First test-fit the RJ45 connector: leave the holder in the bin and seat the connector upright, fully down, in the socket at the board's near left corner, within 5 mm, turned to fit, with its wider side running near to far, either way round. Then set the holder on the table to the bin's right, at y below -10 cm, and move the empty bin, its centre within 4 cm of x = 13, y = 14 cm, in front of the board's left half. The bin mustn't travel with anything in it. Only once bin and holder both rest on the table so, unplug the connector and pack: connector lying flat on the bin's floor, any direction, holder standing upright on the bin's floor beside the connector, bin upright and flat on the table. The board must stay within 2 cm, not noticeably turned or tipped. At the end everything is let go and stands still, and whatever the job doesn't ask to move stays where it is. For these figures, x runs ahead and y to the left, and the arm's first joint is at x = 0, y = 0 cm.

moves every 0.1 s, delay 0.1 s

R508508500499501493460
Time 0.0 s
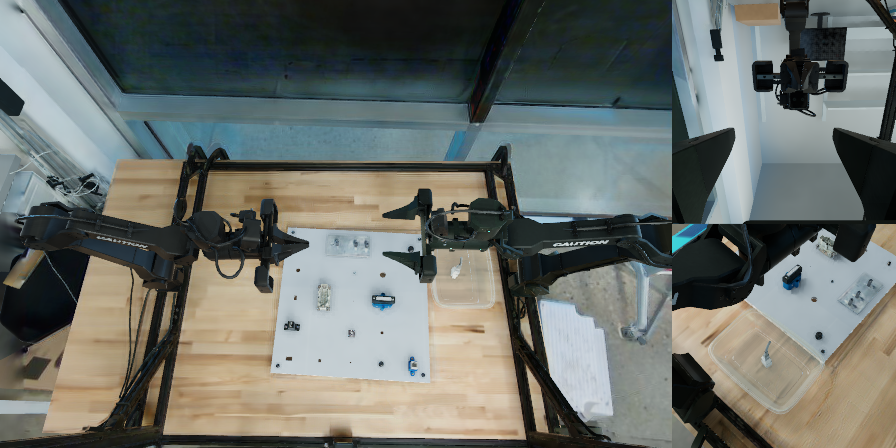C565 R523686327400504501499498400080

R517515501499501486460
R523520501498501481464
R524520501498502480483
R525521500498502480494
R525521501498502480500
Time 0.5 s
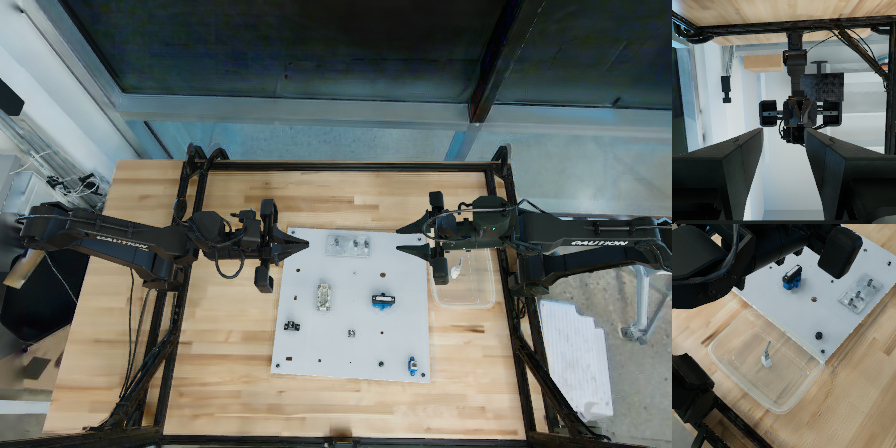C565 R532693326405531502497496400033

R525521501498502480500
R525521502498502480500
R525522502498502480500
R525521501498502480500
R525521501498502480500
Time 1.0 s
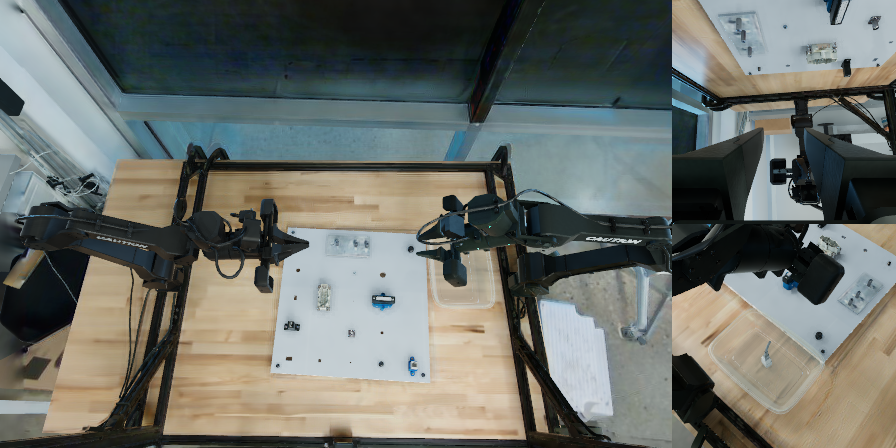C565 R545703326421562503492493401033

R525522501498502479500
R525521501498502479500
R525521501498502480500
R525521501498502480500
R526521501498502480500
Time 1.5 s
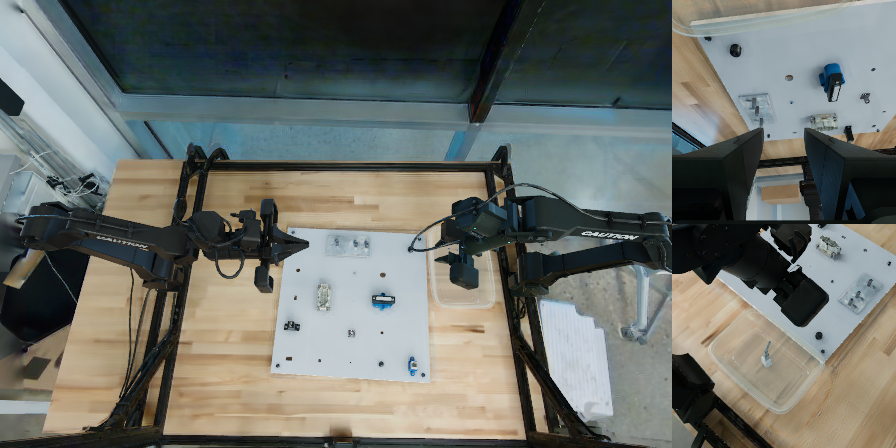C565 R557713326448585501486493401033

R526521501497502479500
R524519502498502480500
R515512501499501488500
R513510501499501490500
R513511501499501490500
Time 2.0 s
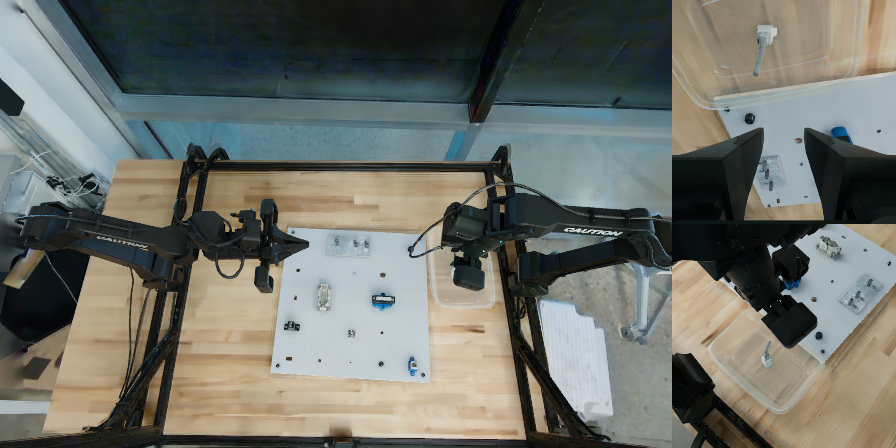C565 R567721326475597498481493402033

R513511500499501489500
R511509500499500491500
R509507501500500493500
R507505501500500495500
R506504500500500496500
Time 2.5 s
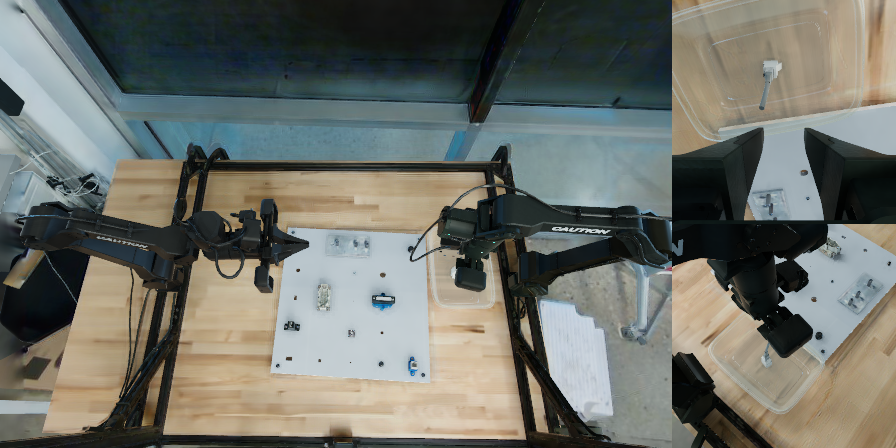C565 R573726326490599496479494402033

R506504500499501496500
R505505500500501496500
R505505501500500496500
R505504500500500496500
R503502501
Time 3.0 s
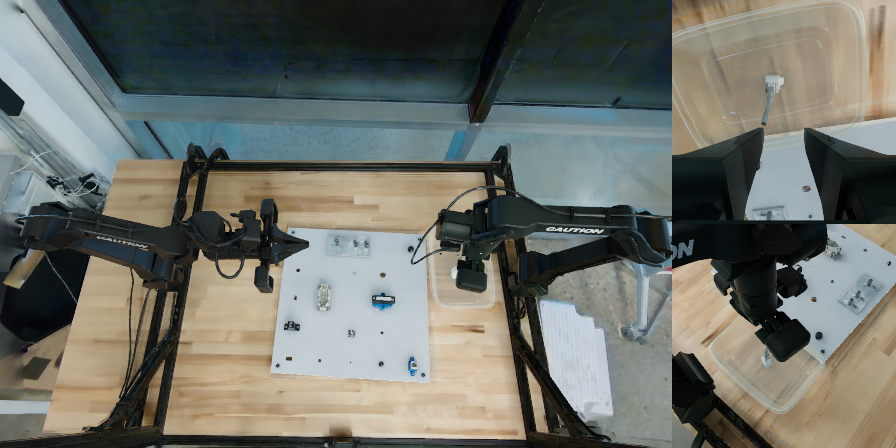C565 R575728326496600496478495402033

hold
hold
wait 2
R502510503
R503519505
R504527506
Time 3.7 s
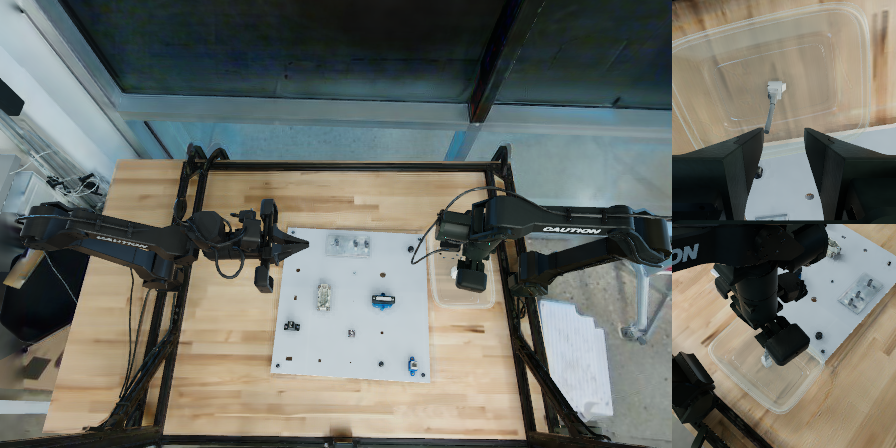C565 R576730327498600496478495403033

R503526505
R502522503
R500518502
R500516501
R501513500
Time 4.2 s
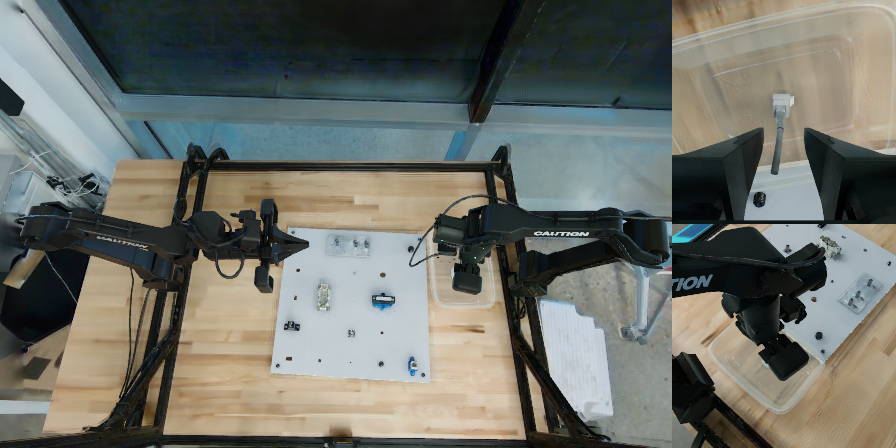C565 R577742329498600496478495403033

R500510500
R500509501
R500505500
R500504500
R500505500
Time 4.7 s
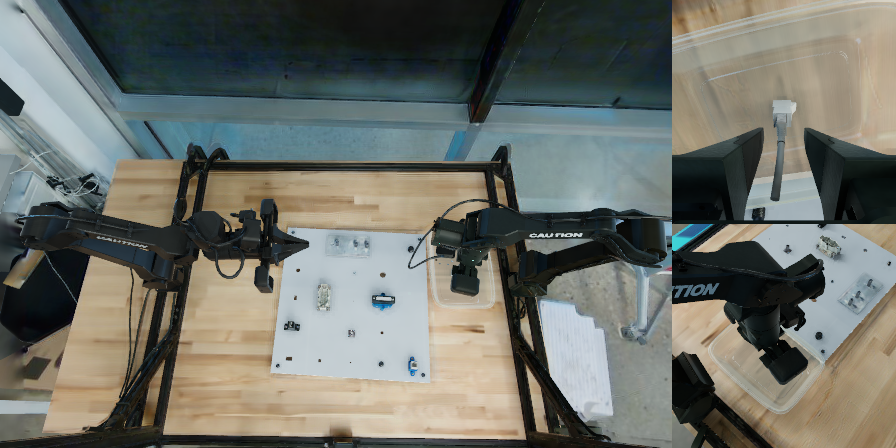C565 R577746329498600496478495403033

R500507500
R500507500
R500505500
R501502500500499500467
R500501500500500500467
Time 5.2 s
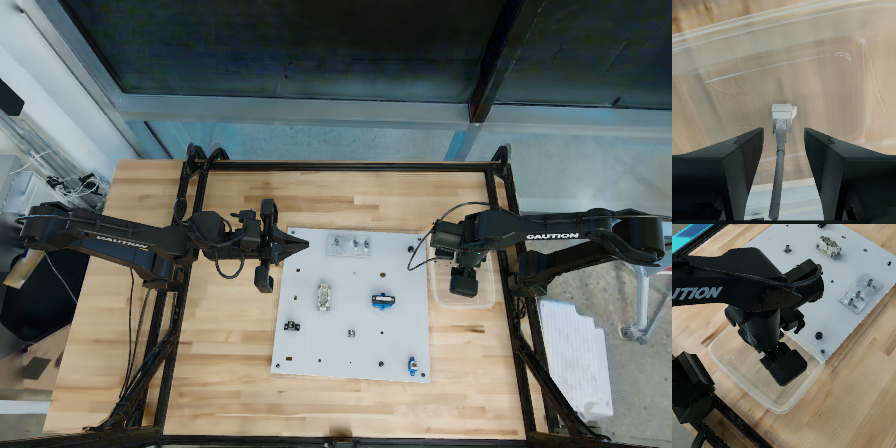C565 R577748329498600496478495403027

R500500500500500500479
R500500500500500500492
R500500500500500500492
R500500500500500500492
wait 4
R500491500
R500483500
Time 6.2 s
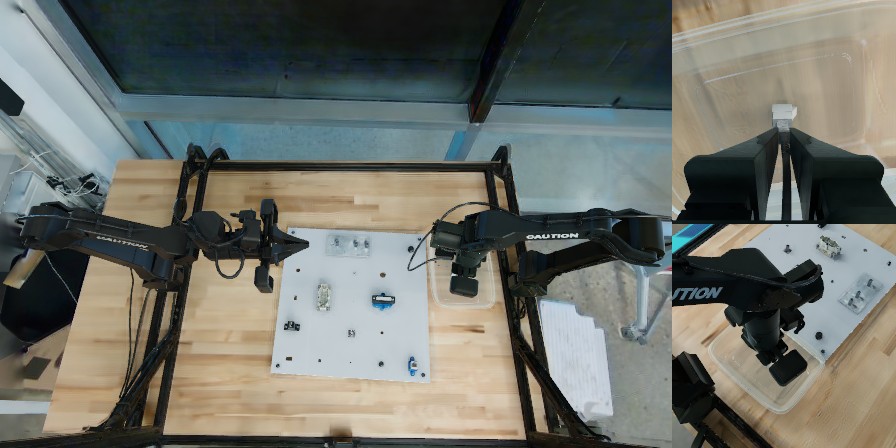C565 R577748329498600496479495402008

R498470497
R496462493
R490472482501499501492
R485487473502498501492
R482495469502498501492
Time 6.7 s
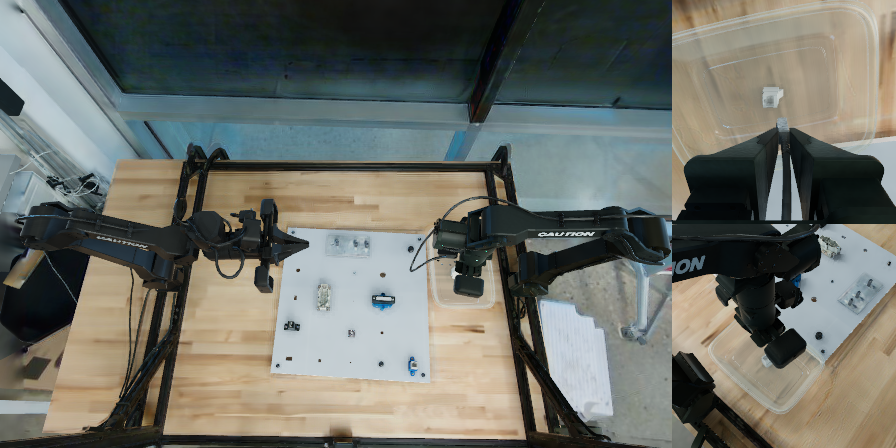C565 R575735324498600497480496402008

R483497468502498501492
R482499468502497501492
R482499468502497500492
R489499481
R489500480501499500492
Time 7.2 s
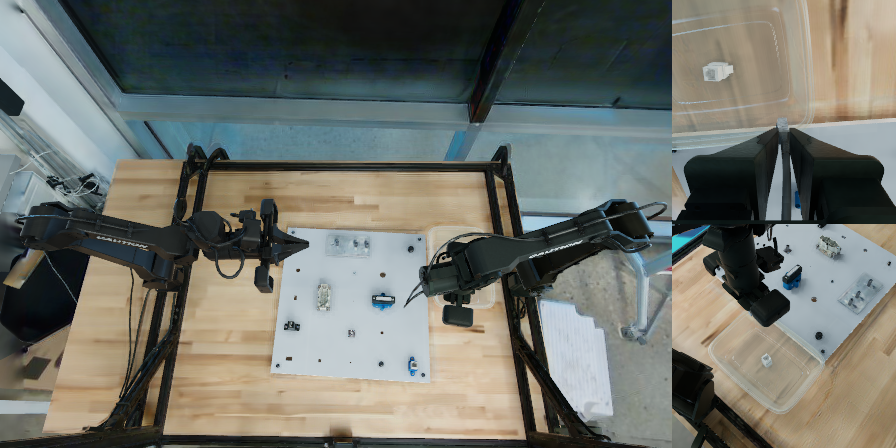C565 R566734309497600500484500401008

R486500474502498501492
R482499467502497501492
R489499480
R488499480501499501492
R486500474502498501492
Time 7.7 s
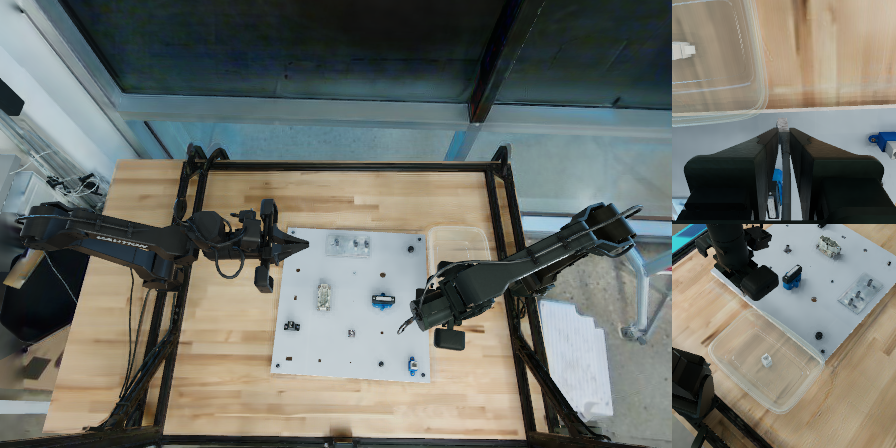C565 R560734298497600503488503401008

R482499467
R489499481
R489499481501499500492
R486500474502497500492
R483499468502497501492
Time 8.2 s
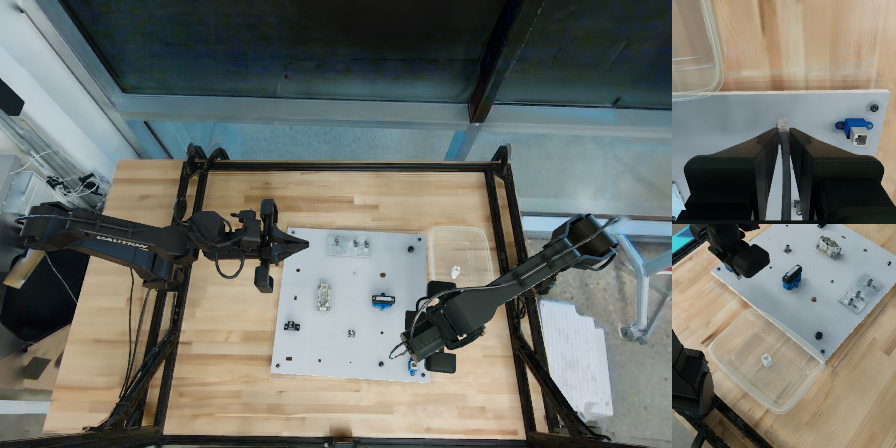C565 R553734286496600506491505401008

R489499480
R491500484501499500492
R490501483501499500492
R490500481501498501492
R492501486
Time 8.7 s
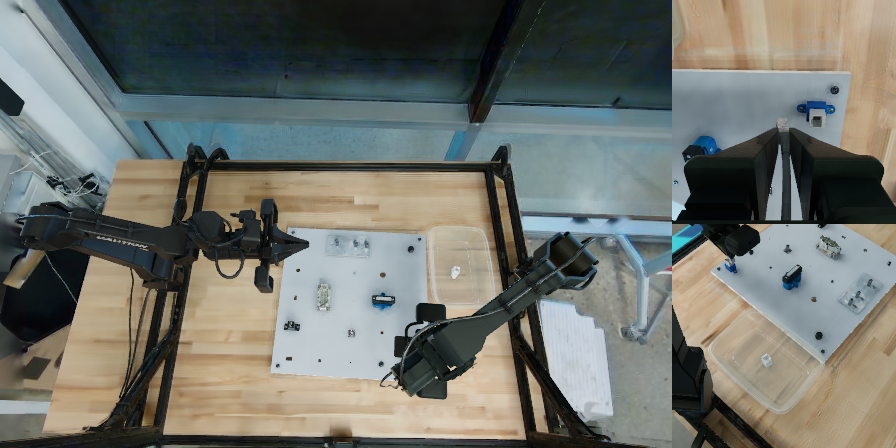C565 R547734275495600508494507400008

R494500489
R496500492501499500492
R497502494
R498504496502500500492
R498504496
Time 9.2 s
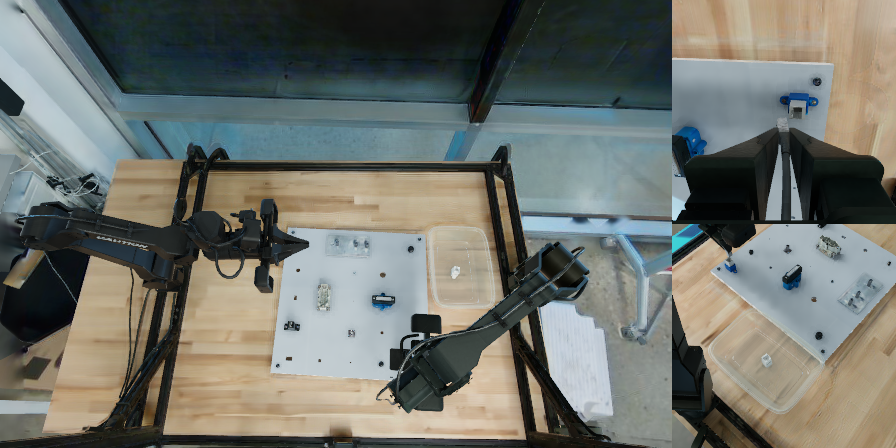C565 R544735271495599509495509401008

R497505497502500501492
R497505496
R498505496502500501492
R498502497
hold
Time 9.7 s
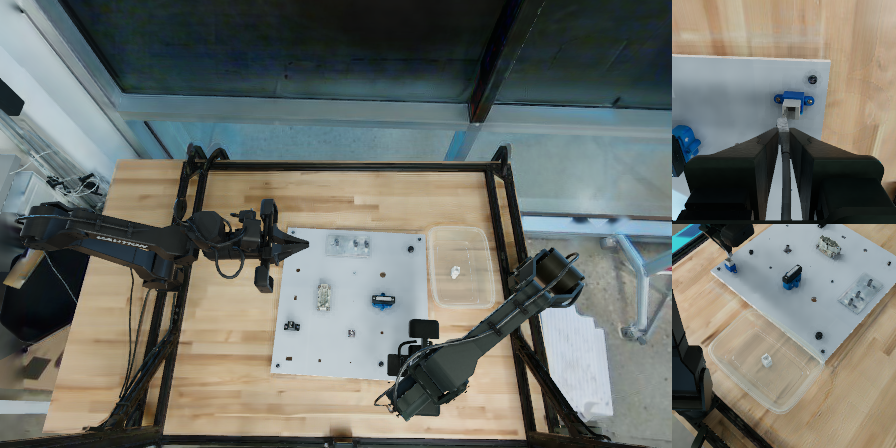C565 R543738269494599512495512401008

hold
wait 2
R501504500502498505492
R502507499505498509492
R503508498506498511492
R502507498505498511492
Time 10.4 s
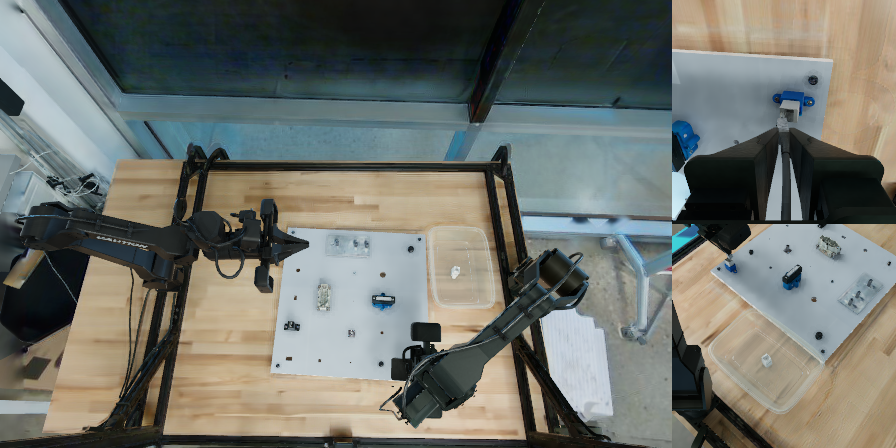C565 R544740269486598517496516401008

R503505498503499507492
R504502497
R504501496
R505501496
R503501497497500497492
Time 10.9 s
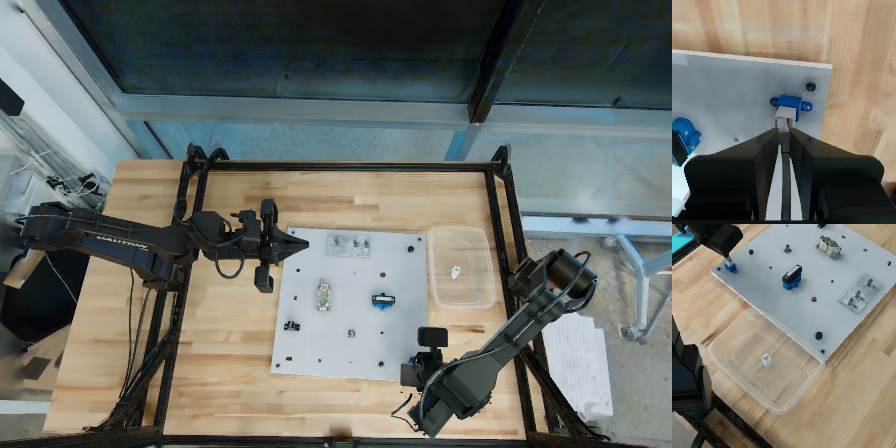C565 R545741268477595521496520402008

R502502499494500495492
R501502500490500492492
R501502501487500489492
R500502501486501488492
R500502501487501489492
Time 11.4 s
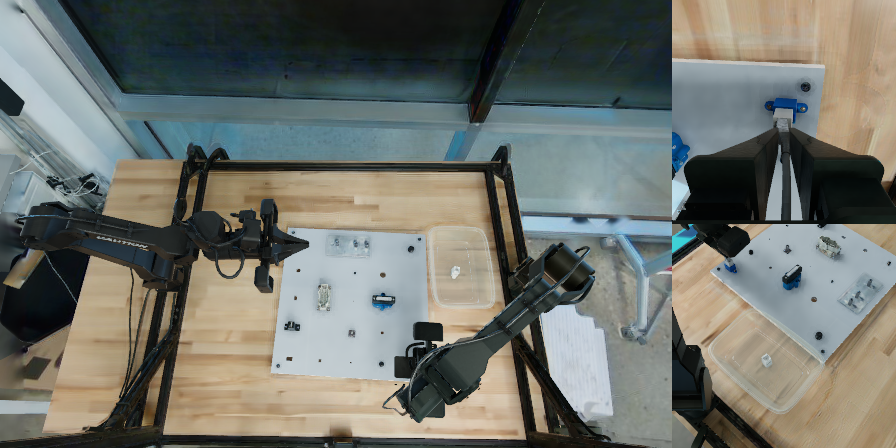C565 R545741268488599507495506400008

R500503500491500493492
R500505500495500496492
R500505500
R500505501
R500505501
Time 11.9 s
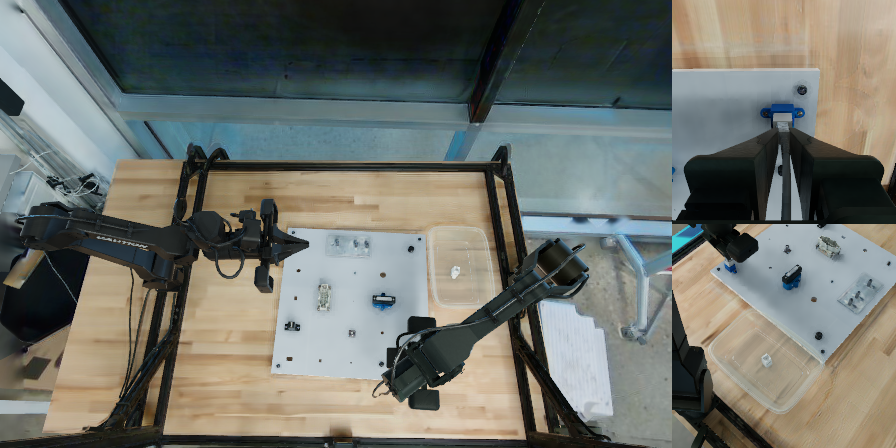C565 R544743269496600496494495400008

R499506501
R499504500
hold
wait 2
R500500500500500500518
R501500500500500500518
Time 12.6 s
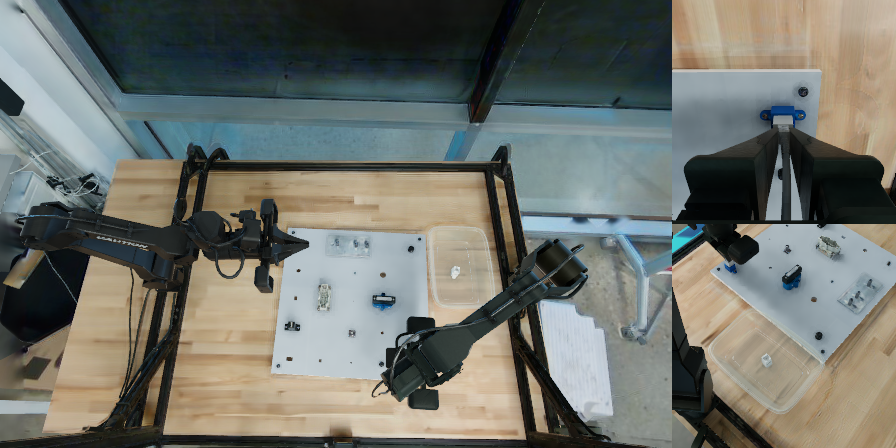C565 R544744269497600495495495400009

R500500500500500500515
hold
hold
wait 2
R505492500
R511485500
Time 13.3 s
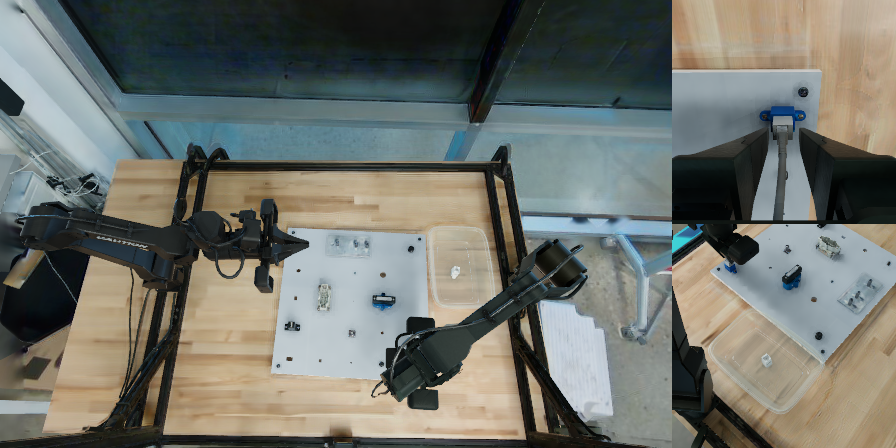C565 R544744269497600495495495400024

R523485502500500500511
R531487504500501500511
R529492504500501499507
R519496517
R514499529500502499500
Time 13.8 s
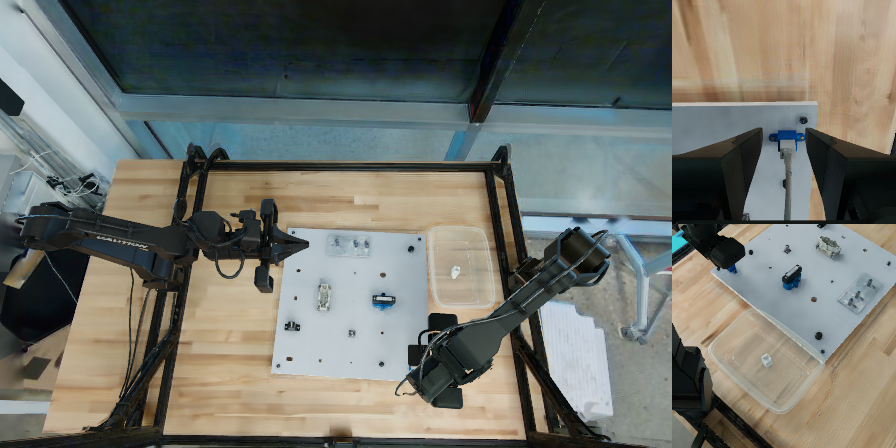C565 R556737270497600495494495400035

R513500536501503499500
R512501535501503500500
R510502536501503500500
R509502537500503500500
R506501523
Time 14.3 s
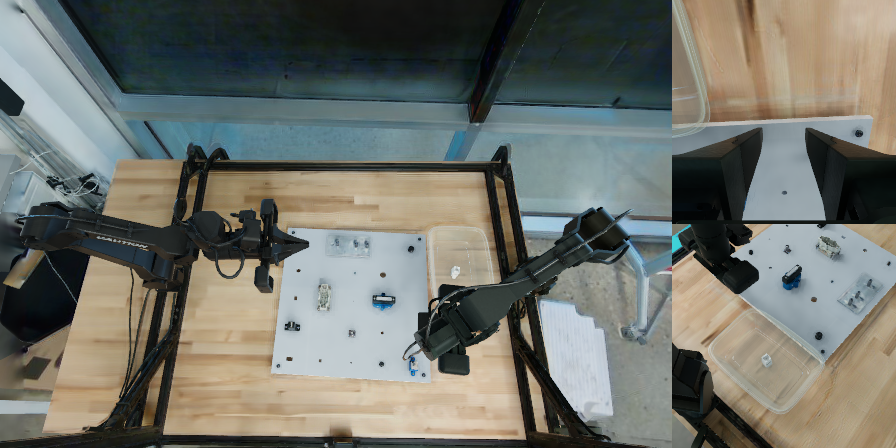C565 R562737289497600496488495401035

R506501522500502499500
R507501529501503499500
R509502537501503499500
R506501523
R506502522500502500500
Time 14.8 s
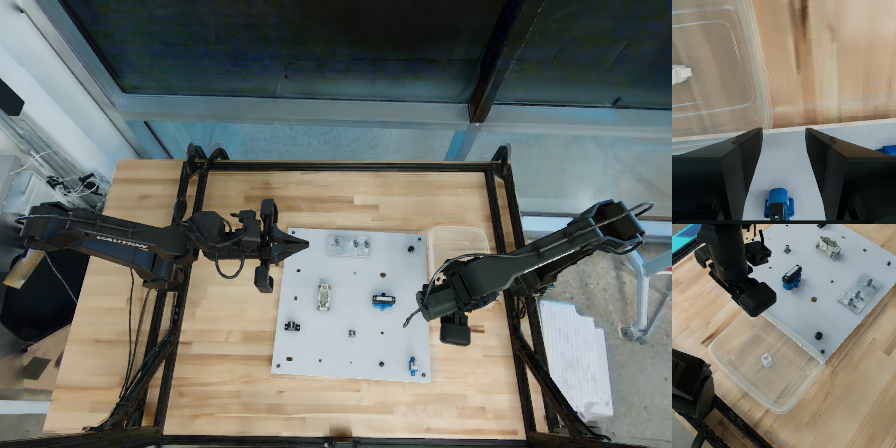C565 R565738301498600496485496401035

R507502529500503500500
R509502537500503499500
R506501523
R505501519500502500500
R505502520
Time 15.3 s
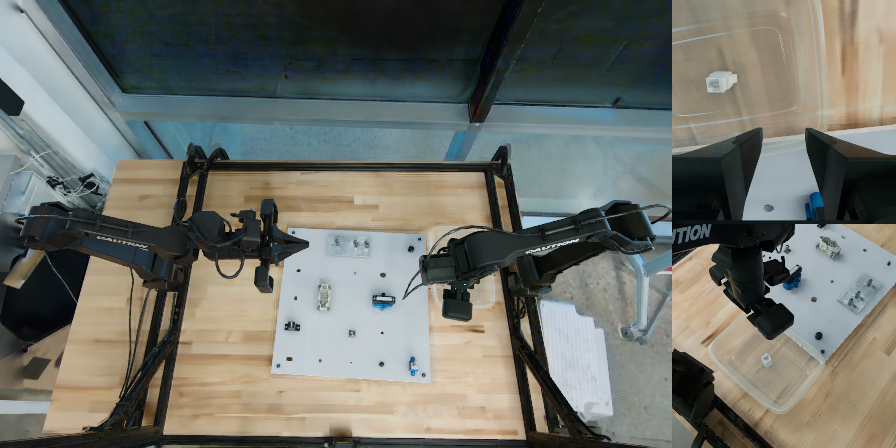C565 R568738314498600496482496402035

R505502522500502500500
R504502517
R504501514501501500500
R503501509
R502503506
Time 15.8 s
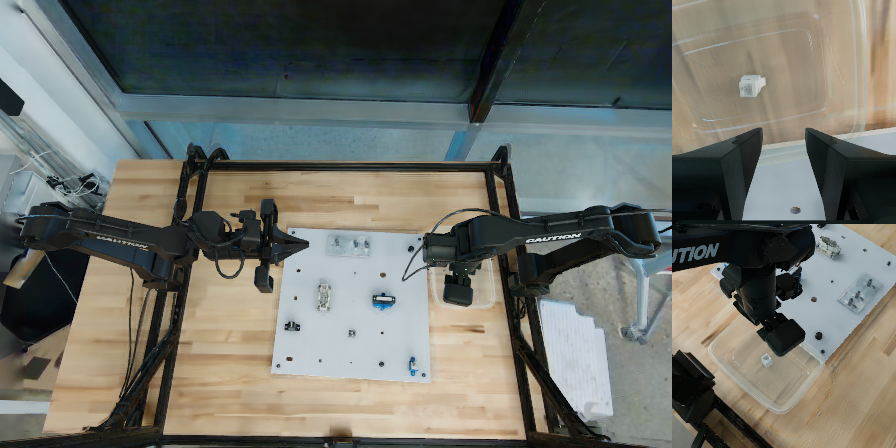C565 R571739322498600496479496402035

R501505504500501500500
R501506503
R500506502
R501506502
R501506503
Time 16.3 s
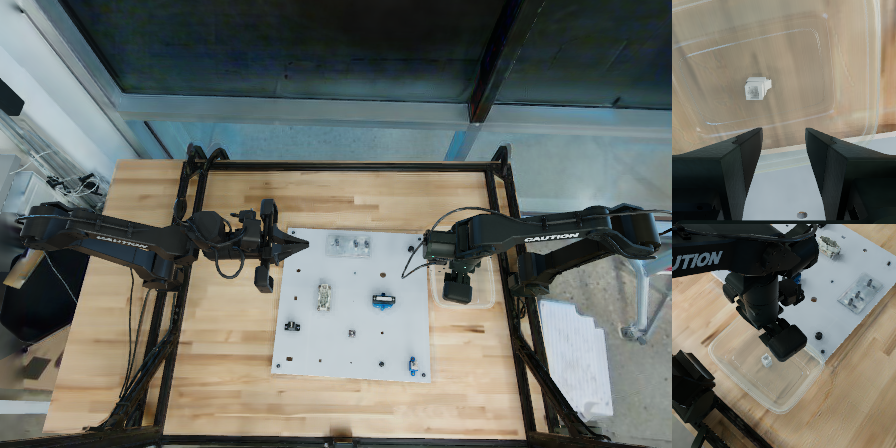C565 R571741323497600496478496403035

R501505502
R500502501
hold
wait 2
R508507506
R515513512
